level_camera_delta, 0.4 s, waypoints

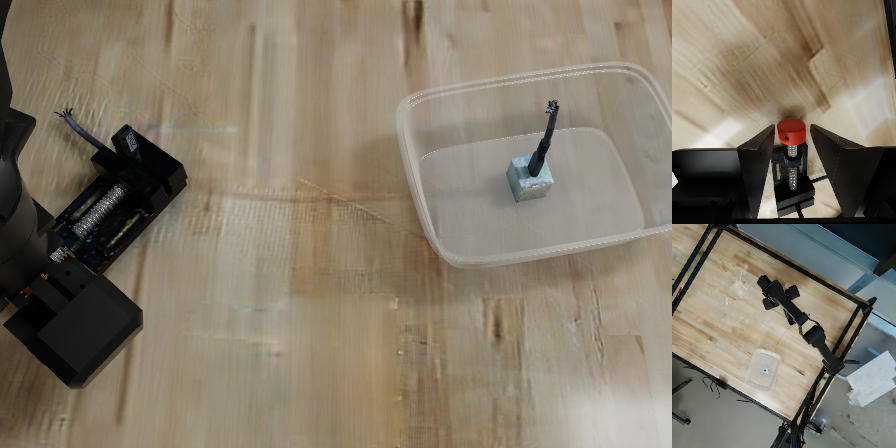R -213 521 222, -19 97 16, -75 -25 61, 42. Camera 552, 1 89 46, 100 -2 0

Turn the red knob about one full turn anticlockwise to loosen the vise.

R500501500511500514487
